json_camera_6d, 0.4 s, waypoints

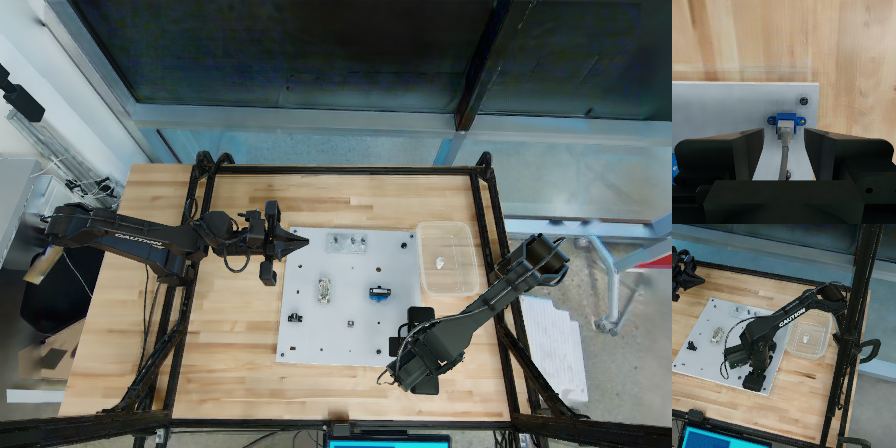R 196 311 890, -2 38 92, -4 92 -38, 35. Camera 1026, 0 -43 -91
{"arm": {"position": [0.196, 0.311, 0.890], "rotation": [0.999, 0.048, 0.001, -0.044, 0.923, -0.383], "gripper": 0.035}}

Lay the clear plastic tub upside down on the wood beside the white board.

{"arm": {"position": [0.246, 0.291, 0.873], "rotation": [0.999, 0.045, 0.005, -0.040, 0.930, -0.365], "gripper": 0.038}}
